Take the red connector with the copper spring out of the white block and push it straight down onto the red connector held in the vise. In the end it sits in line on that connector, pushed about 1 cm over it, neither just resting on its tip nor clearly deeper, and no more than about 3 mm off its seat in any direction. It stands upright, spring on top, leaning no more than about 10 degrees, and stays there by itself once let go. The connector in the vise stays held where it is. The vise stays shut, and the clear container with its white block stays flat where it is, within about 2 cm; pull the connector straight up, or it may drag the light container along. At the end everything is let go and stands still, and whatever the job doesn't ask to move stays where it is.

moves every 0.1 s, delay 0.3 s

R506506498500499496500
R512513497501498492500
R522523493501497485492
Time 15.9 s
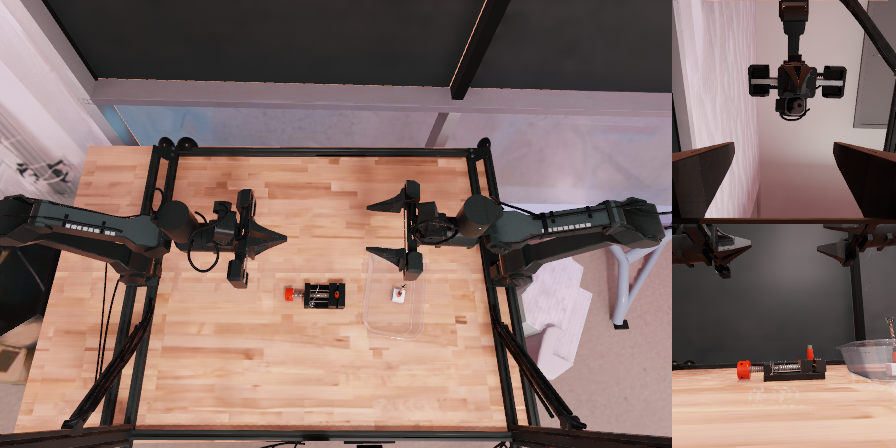C566 R521689333400503504496506400080

R529530491502497481492
R535537489502496477488
R537540490502495475492
R538541489502495474489
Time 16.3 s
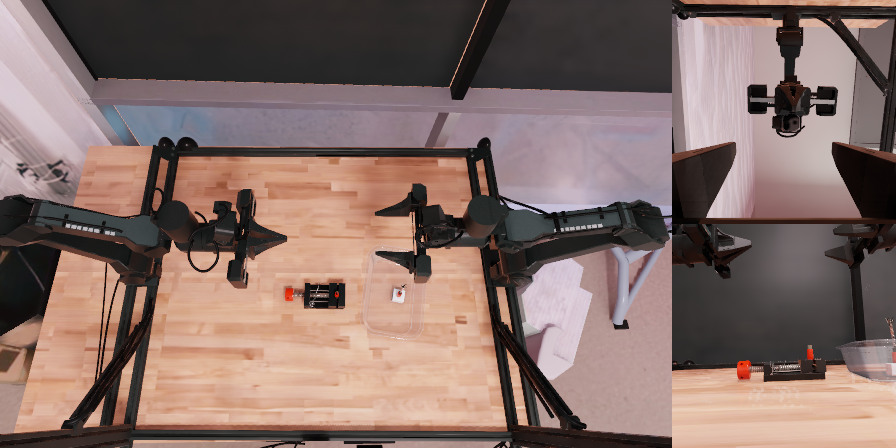C566 R529697330402521501500507400073

R537542489502495474492
R535543489502495475489
R534544490502496475492
R530548489502496474489
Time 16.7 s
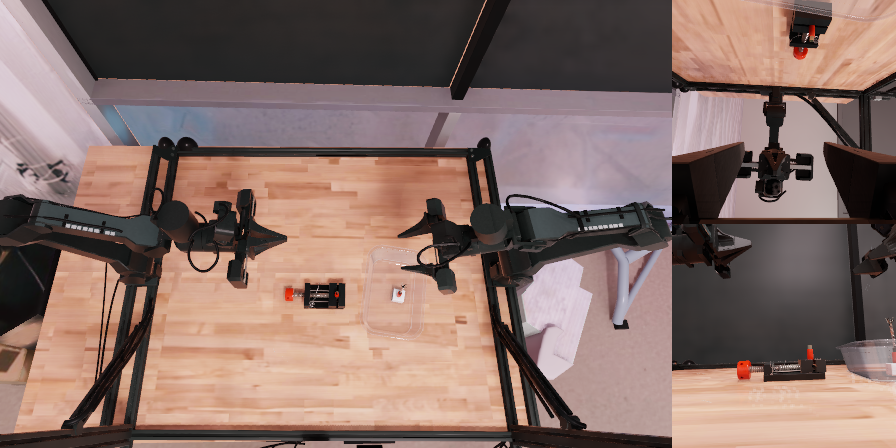C566 R544713326415553496510509401060

R526550490502495474493
R516548491502495477491
R507544493501496479494
R500533495501497484494
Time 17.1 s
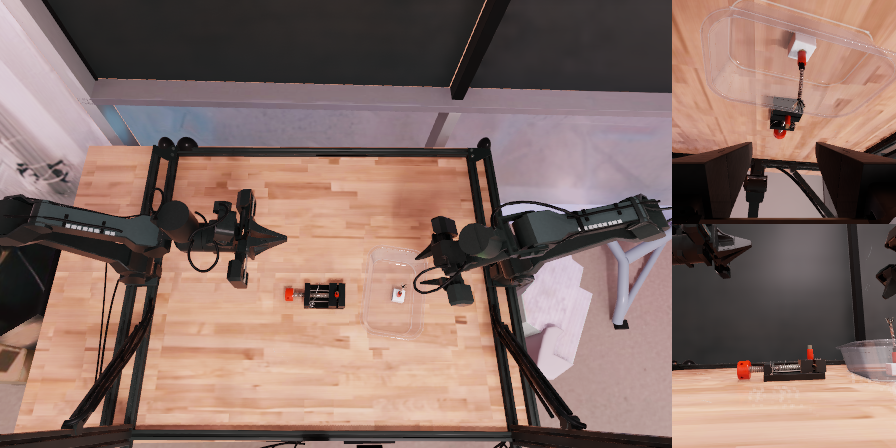C566 R555729322435576494517507402049

R497524496501498489500
R497511498500499495500
R500504500
hold
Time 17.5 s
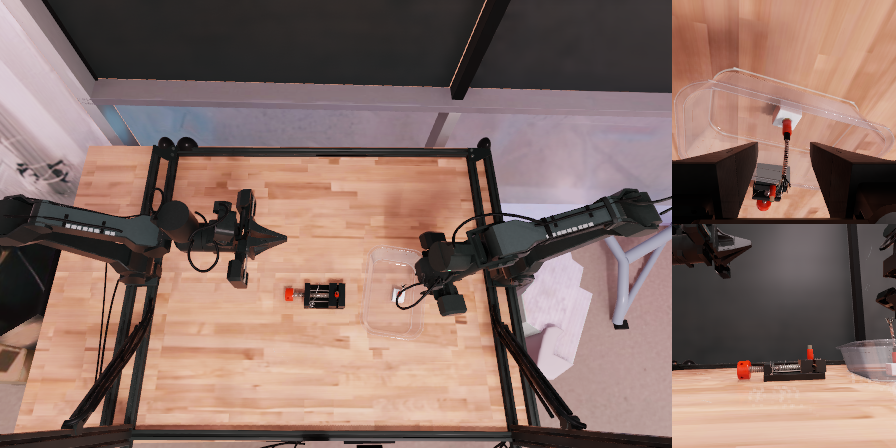C566 R558746320459591493524503403040

hold
hold
hold
R500499494500497500500
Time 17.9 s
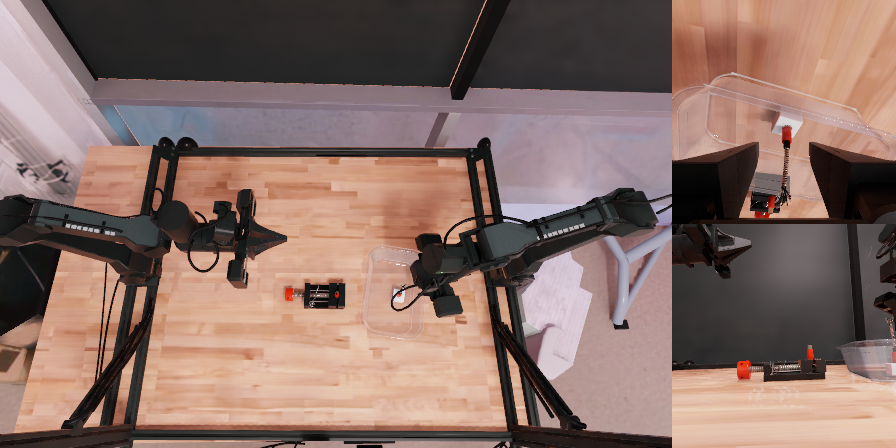C566 R558747320460591493523503403040

R501497489500495500500
R499499487500494500500
R498502488500494500500
R498502493500497500500
R499500498
hold
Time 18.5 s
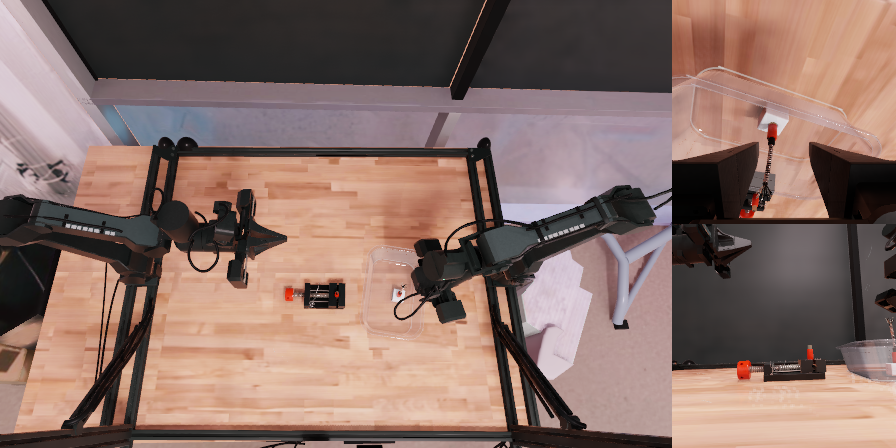C566 R558746316461591490530503405040

hold
hold
hold
R501499505500502501500
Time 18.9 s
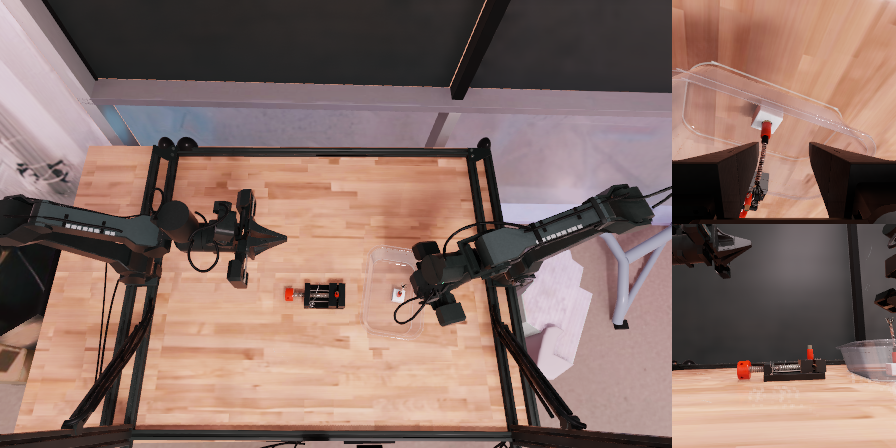C566 R558746315461591489532503405040

R502498510500504500500
R501500511500505500500
R499502510500505500500
R499503506500503500500
R500501503
hold
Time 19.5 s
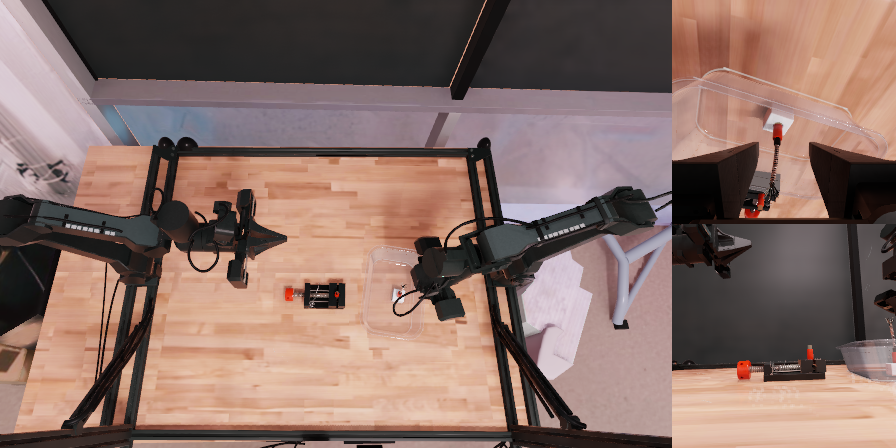C566 R558746319460591492526503404040

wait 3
R501499494500498500500
R502498488500495500500
R500499486500493500500
R498502486500493500500
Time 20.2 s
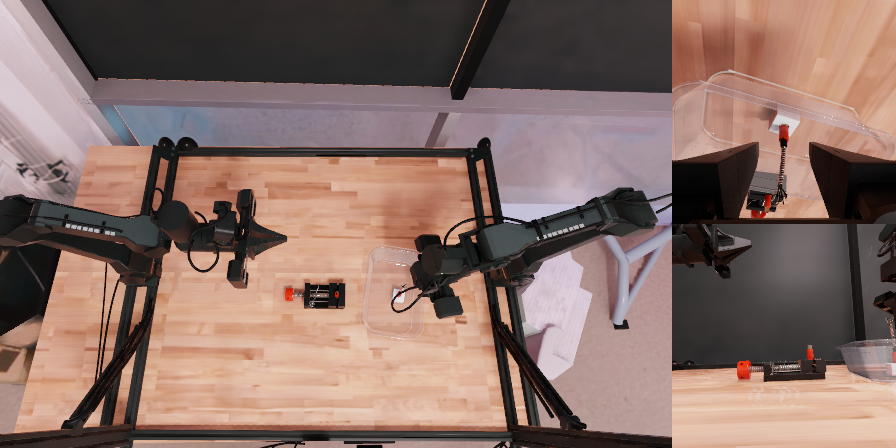C566 R558746319460591492526503403040

R498502492500496500500
R499501497
hold
hold
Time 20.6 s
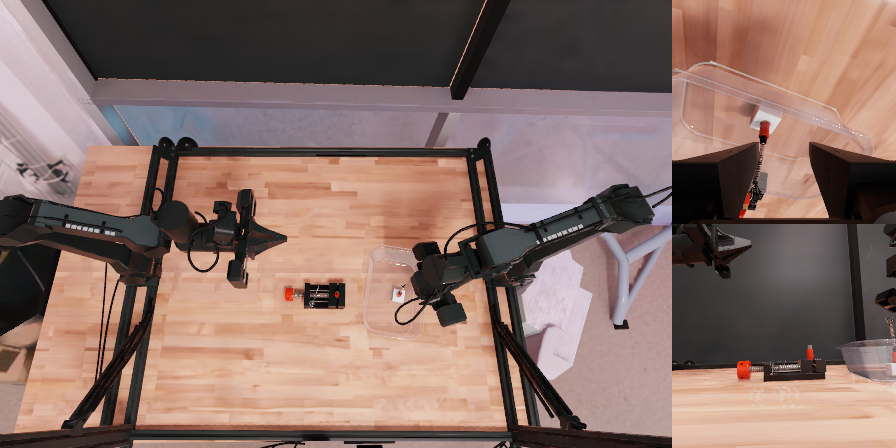C566 R558747314461591489533502406040

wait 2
R501498507500503500500
R502498512500506500500
R500500515500507500500
R499503514501506500500
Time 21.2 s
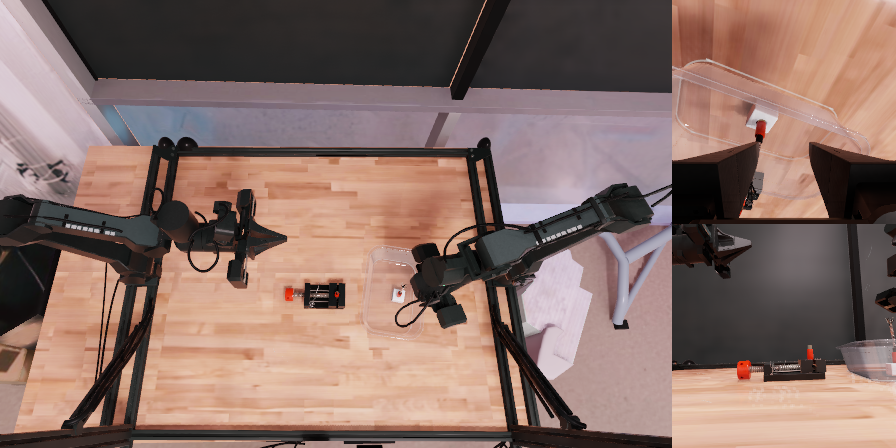C566 R558746314461591489533502406040

R499502508500504500500
R500500502
hold
hold
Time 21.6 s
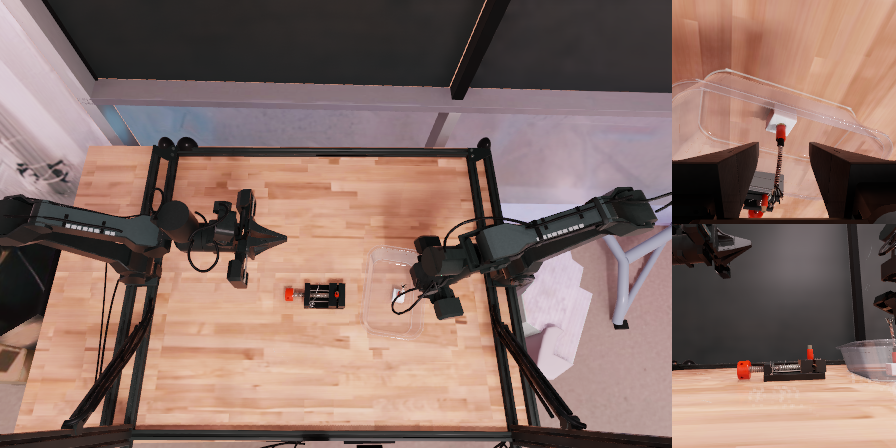C566 R558747319460591492525503403040

R495505499500500500493
R490509498500500500493
R486515497500500500489
R485519497500500500492
R486519497500500500492
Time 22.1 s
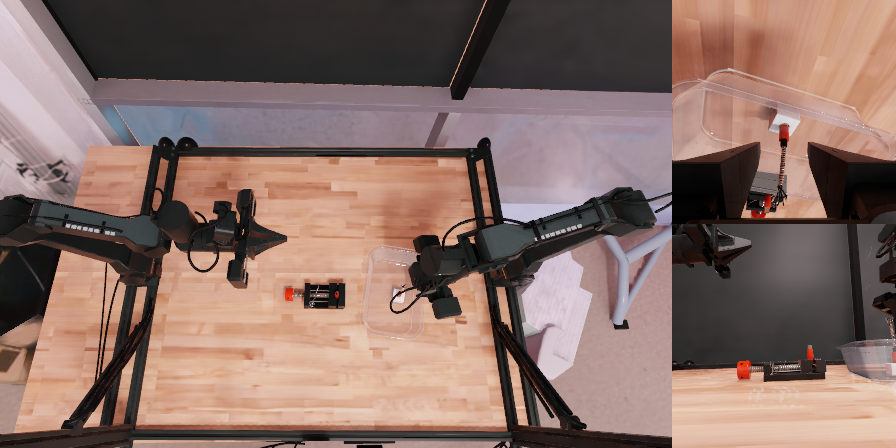C566 R556748319460591492525503403036

R489517498500500500495
R493513498
R495511499
R497508499
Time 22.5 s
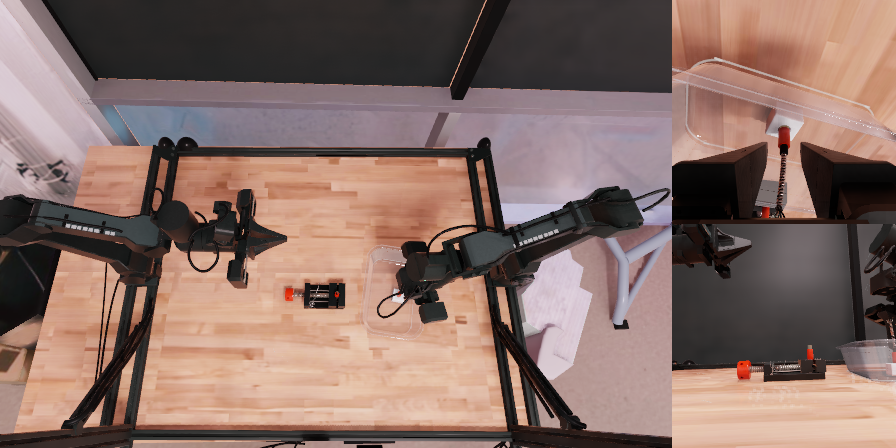C566 R551754318460591492525503403025

R498505500
R500503500
R500501500
hold
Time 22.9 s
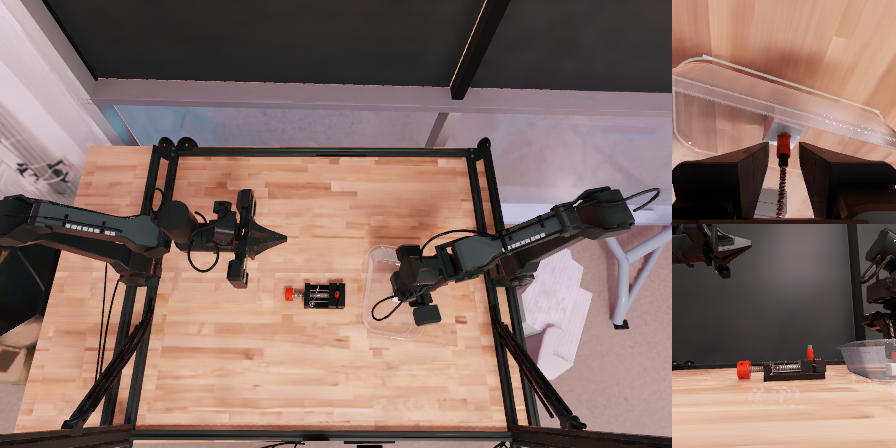C566 R549758317460591492525503403024

hold
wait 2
R500500500500500500476
R500500500500500500476
R500500500500500500487
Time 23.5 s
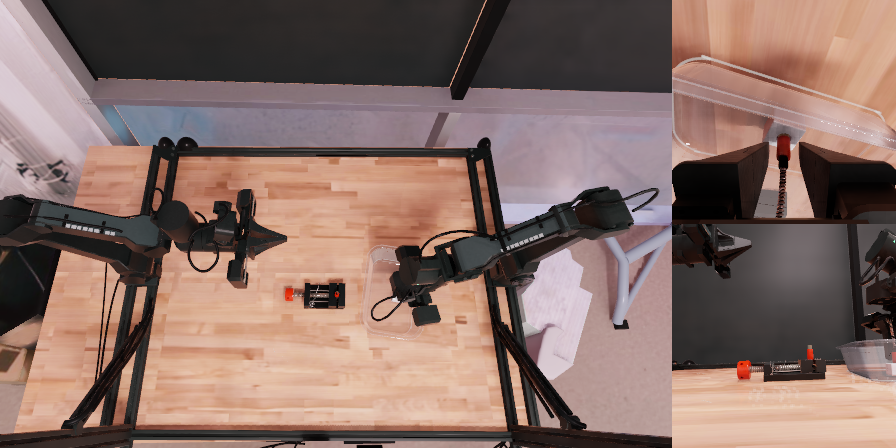C566 R549759317460591492525503403024

R500500500500500500490
R500500500500500500490
R500500500500500500490
R500495500
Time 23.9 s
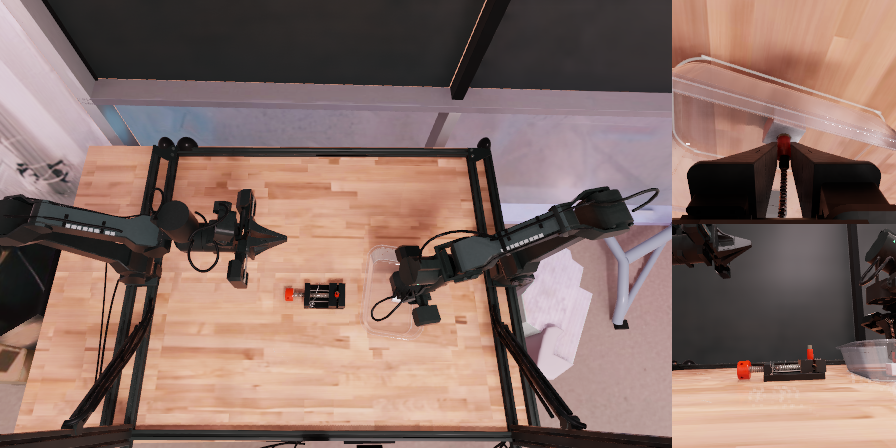C566 R549759317460591492525503403010

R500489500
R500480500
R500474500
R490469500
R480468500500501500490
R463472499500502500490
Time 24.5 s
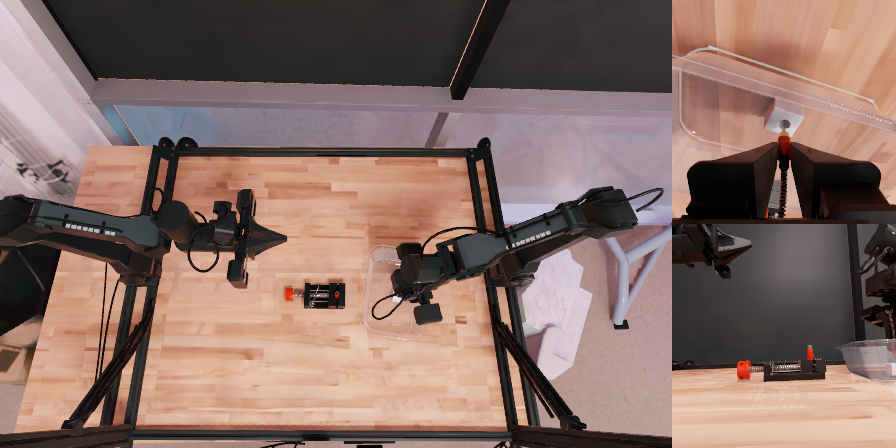C566 R549752317460591492525503403010

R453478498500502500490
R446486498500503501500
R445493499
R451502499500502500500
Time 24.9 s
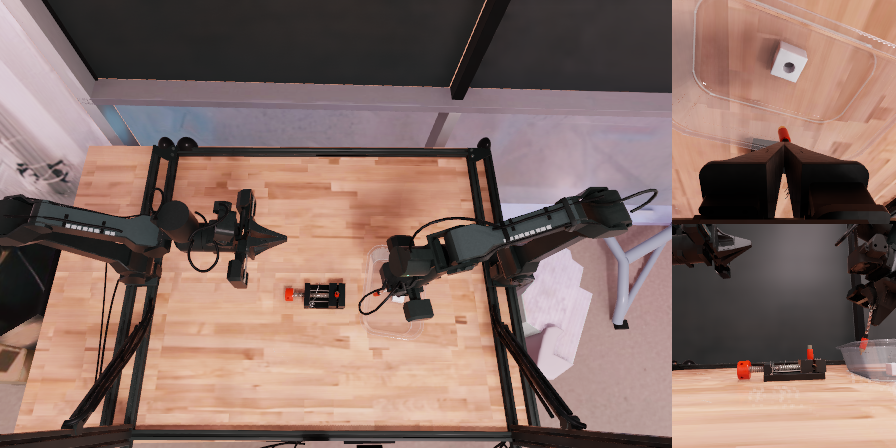C566 R535741317459591493522503403000

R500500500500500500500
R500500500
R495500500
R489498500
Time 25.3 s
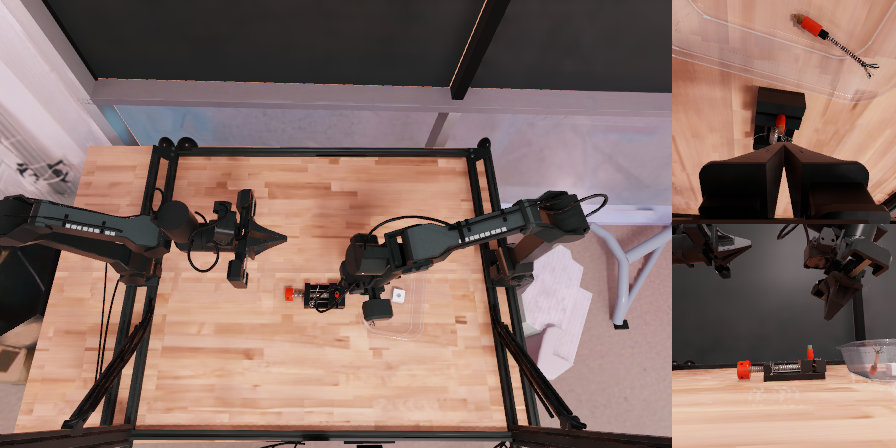C566 R520740317459591494520503402000

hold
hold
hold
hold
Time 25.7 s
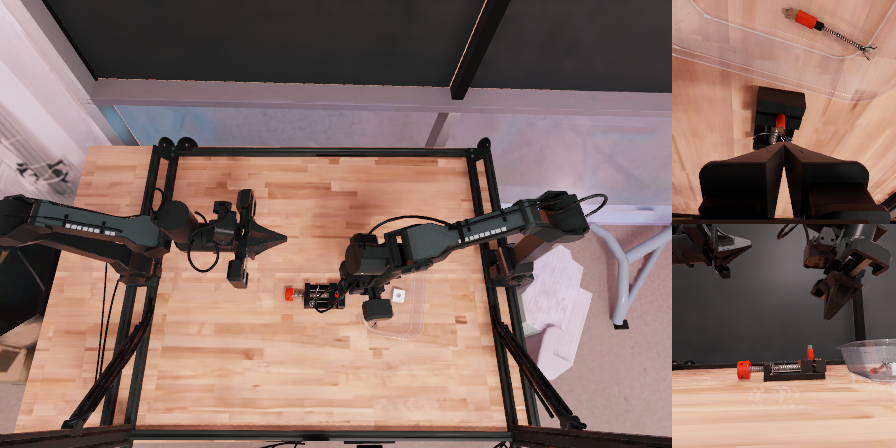C566 R520740317459591494521503402000

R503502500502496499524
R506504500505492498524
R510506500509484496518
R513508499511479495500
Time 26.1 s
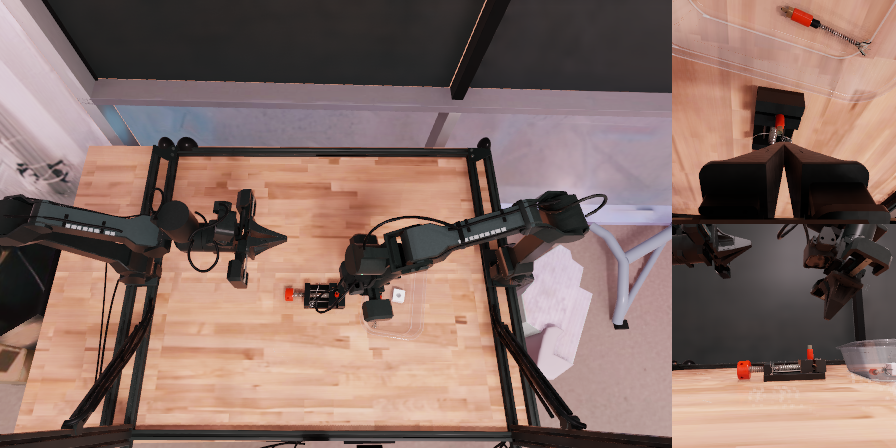C566 R520740316460591494521503402002

R515508499513474494500
R516508500513472493500
R517508500513470492500
R517506500512470491500
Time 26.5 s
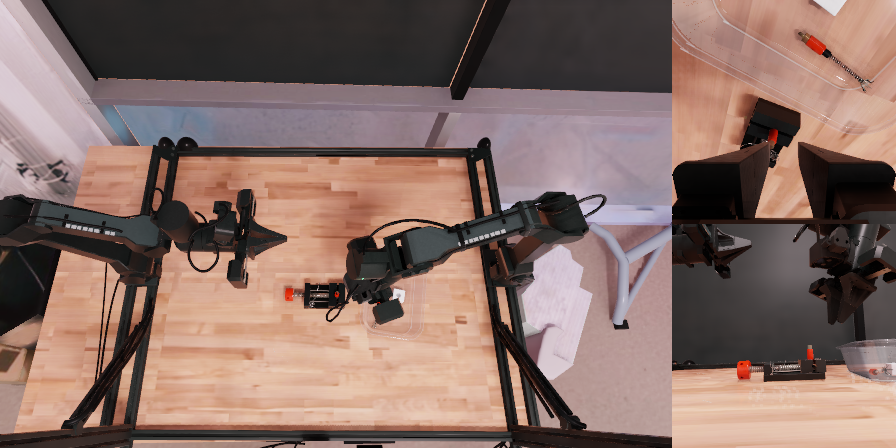C566 R524742316467594496548513413022

R517506501512470491500
R517506501511469491500
R515505501509471492500
R513503501507475493500
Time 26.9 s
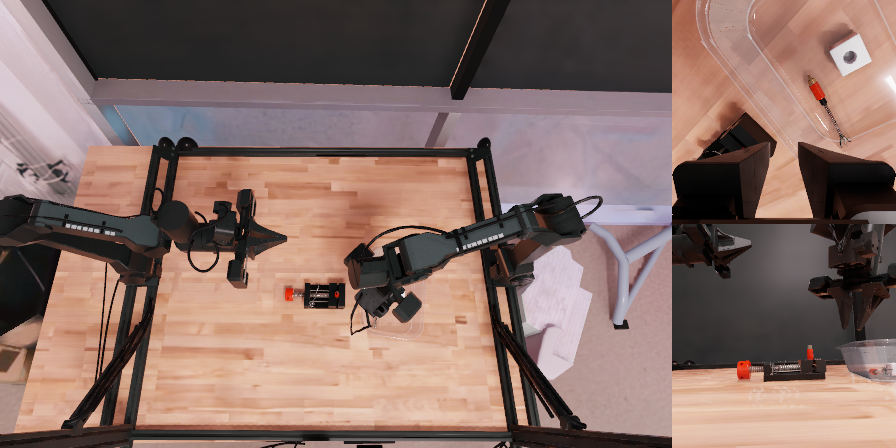C566 R532745316480598501581517443022

R509507501505482494500
R507511500504487496500
R504518500502493498500
R501521501
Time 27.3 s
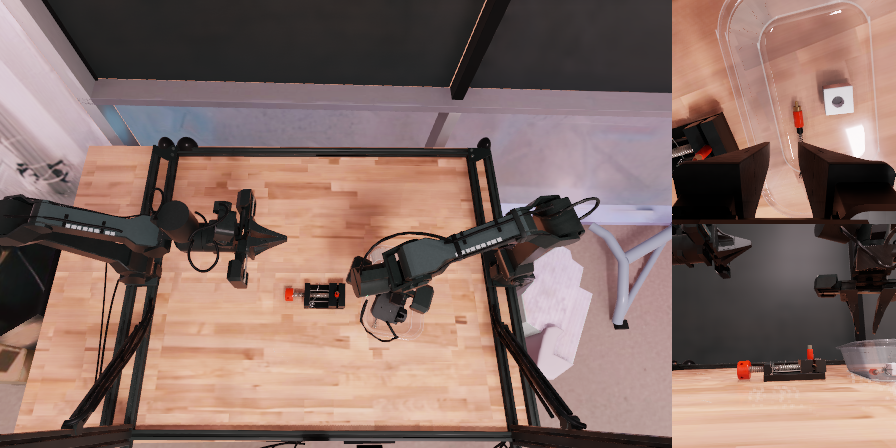C566 R536747316488599505596513474022

R500517501
R500513500
R500506500
R500502500
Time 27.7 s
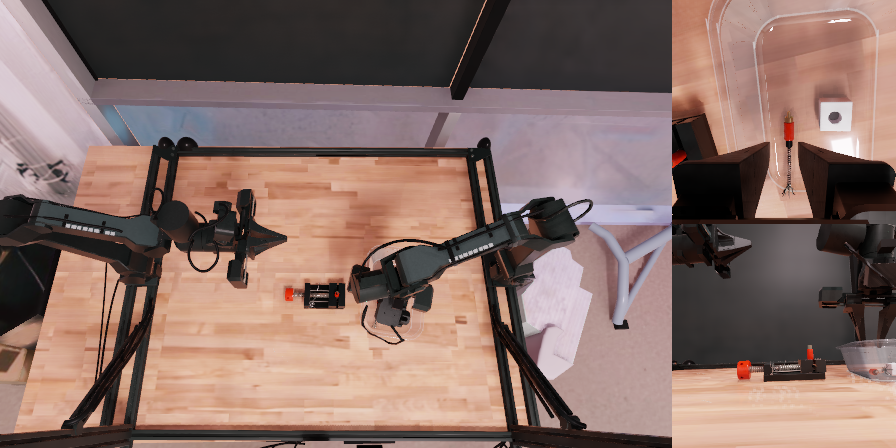C566 R538753316490599506598511483022

hold
hold
R500502500
R500505500
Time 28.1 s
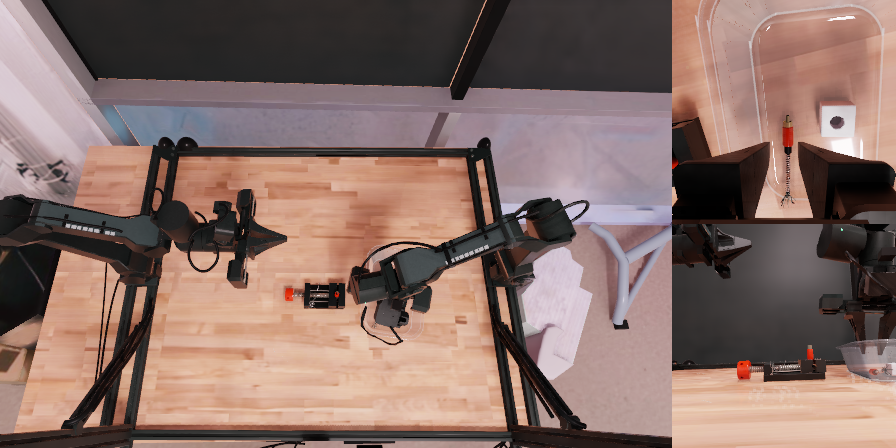C566 R538756316490599506598511483022

R500506500
R500507500
R500505500
R501505500
R501506500
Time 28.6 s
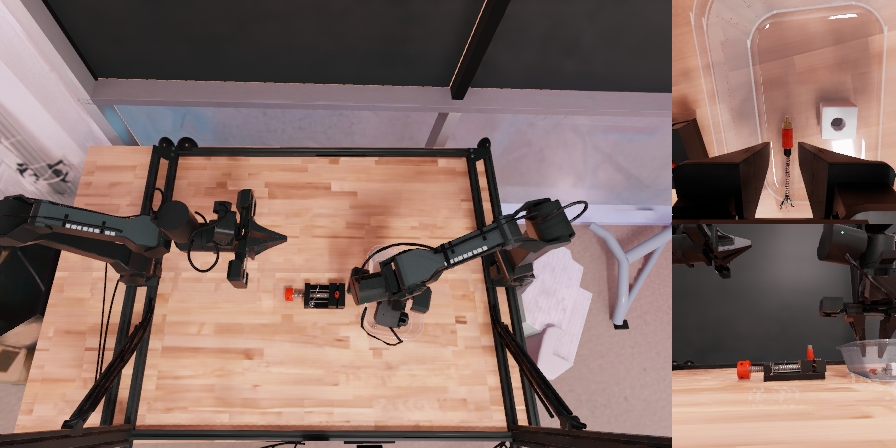C566 R538758316490599506598511483022

R500507500
R499504500
R500504501
R500506501
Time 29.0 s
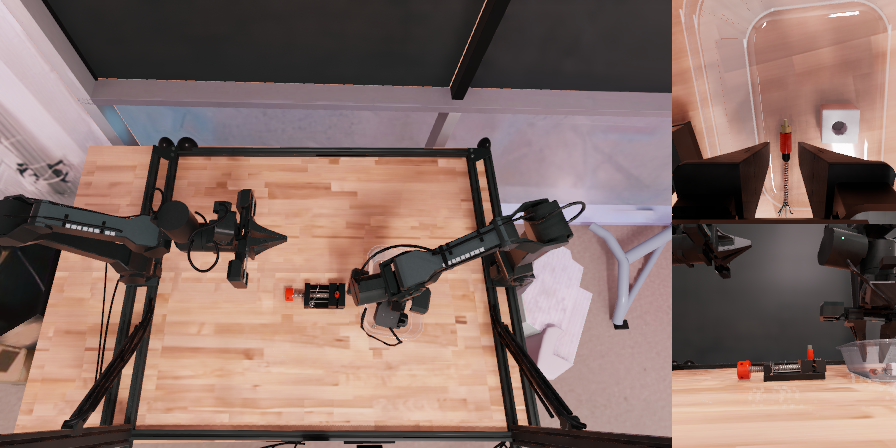C566 R538760316490599506598511483022

R500507500
R500505500
R500504500
R500505500
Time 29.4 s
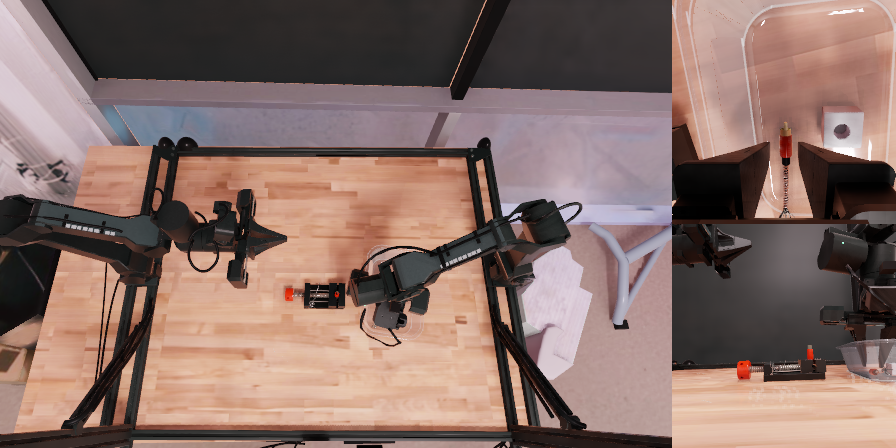C566 R538762316490599506598511483022

R501504501
R501503500
R500504500
R499502500
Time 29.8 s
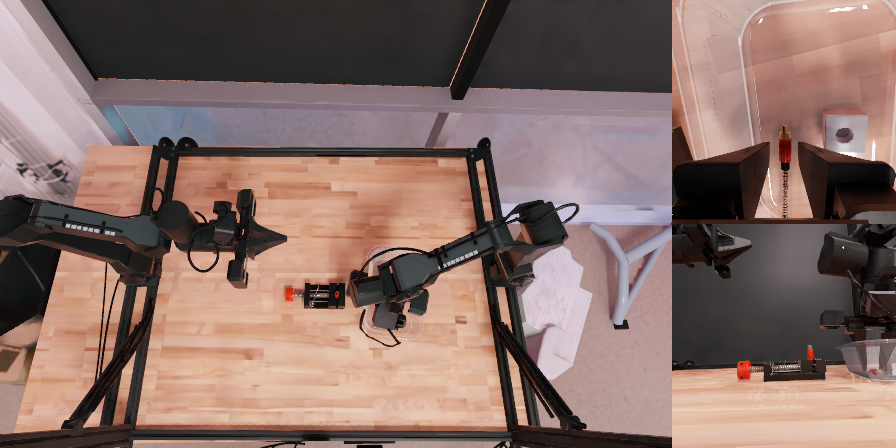C566 R538763316490599506598511483022

hold
hold
hold
R500500500500500500477
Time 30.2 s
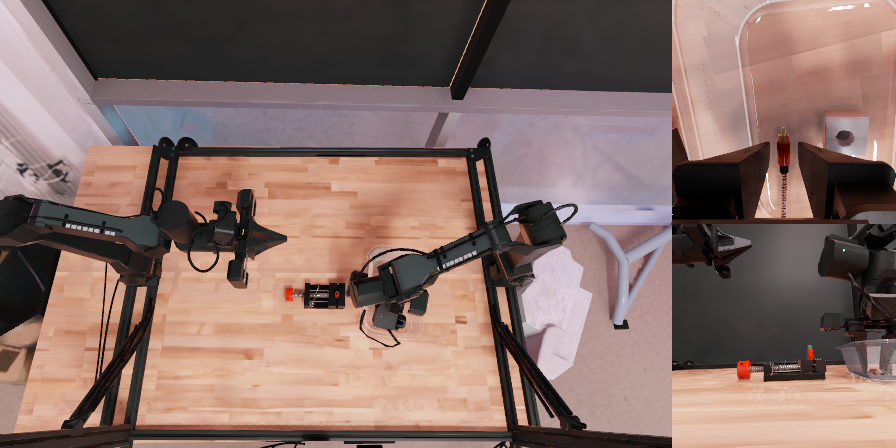C566 R538764316490599506598511483022

R500501500500500500477
R500501500500500500487
R500500500500500500490
R500500500500500500490
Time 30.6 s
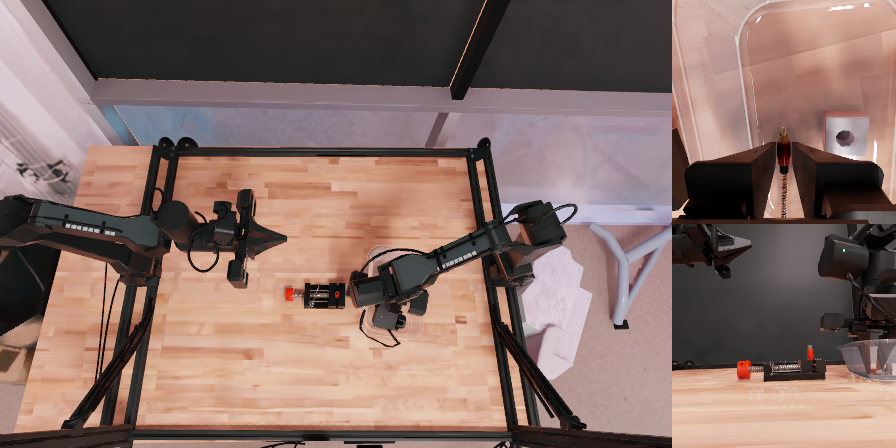C566 R538764316490599506598511483010

R501500500500500500490
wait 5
R500496501
R500491500
R499480500
R499472500
R498465500
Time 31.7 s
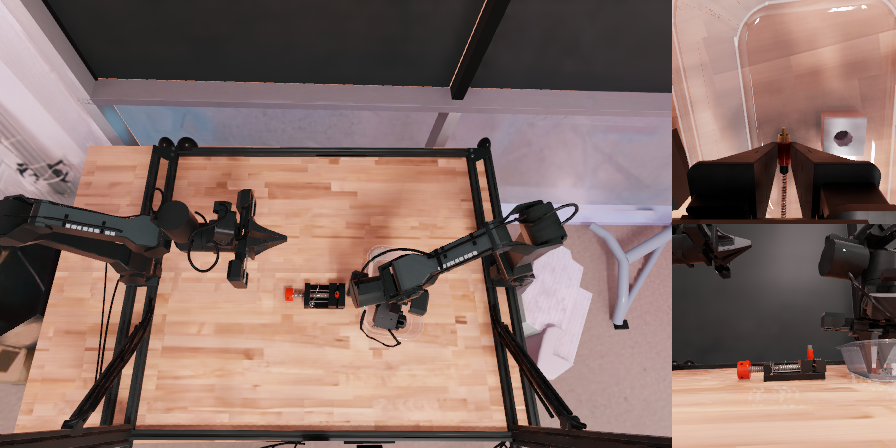C566 R538763316491599506598510483010

R499461499
R491466491500496499490
R482473482500492498490
R473482473500488498490
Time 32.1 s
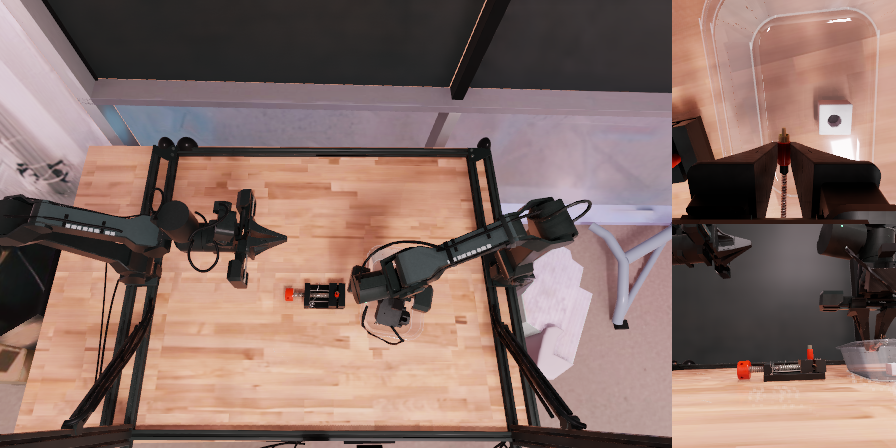C566 R538752316490599506598511483010

R471489469500487497490
R469495467500487497490
R468497467500487497490
R468503467500487497490
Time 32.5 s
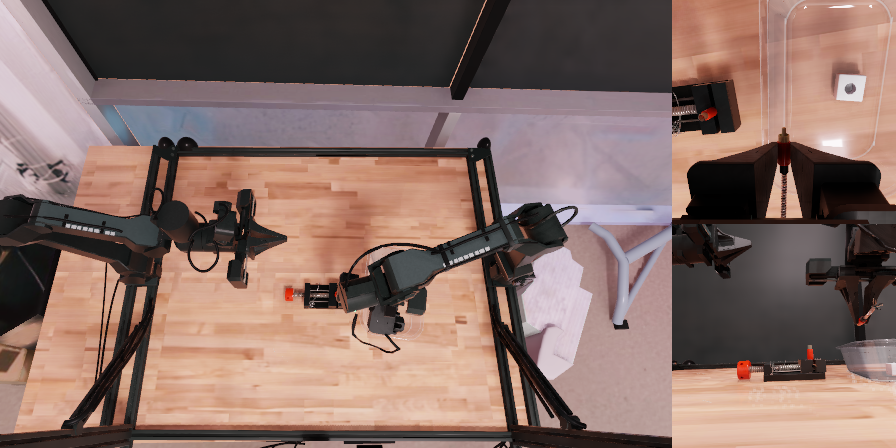C566 R530743309492600506599508494010

R469506467500487498490
R473514472500488498490
R478519476500489498490
R487527487500494498490
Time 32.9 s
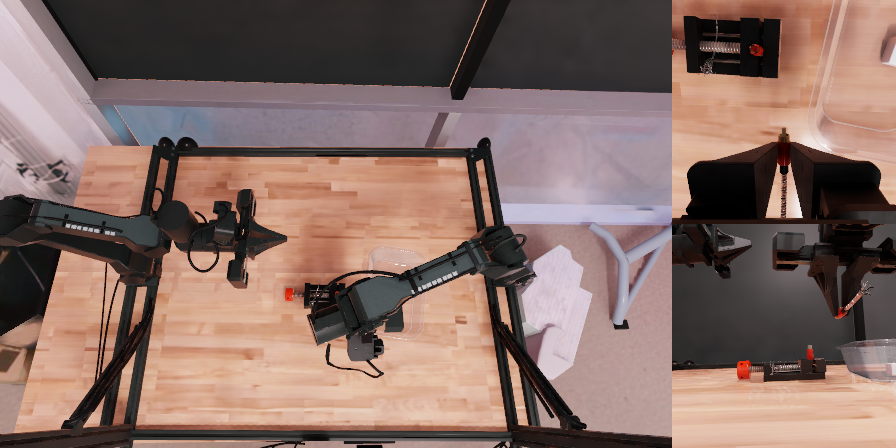C566 R516744294496600505599503514010

R496532495
R500530500
R499526501
R499517500
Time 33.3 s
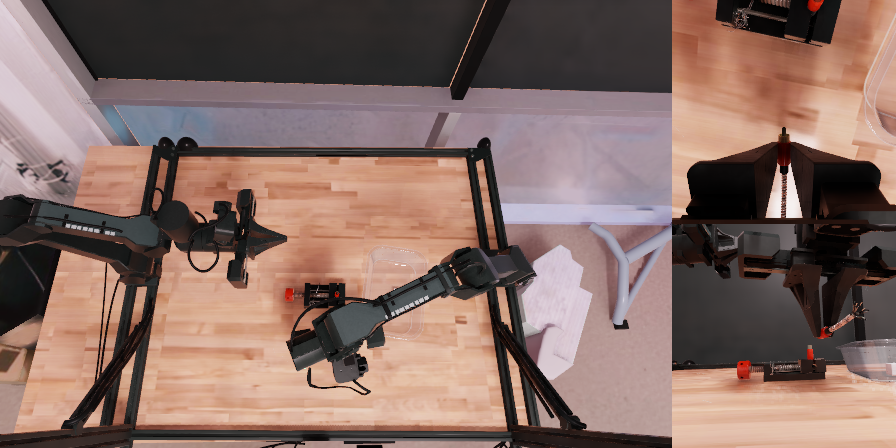C566 R511754288498600505597500524010

R500512499
R499506499
R500504500
hold
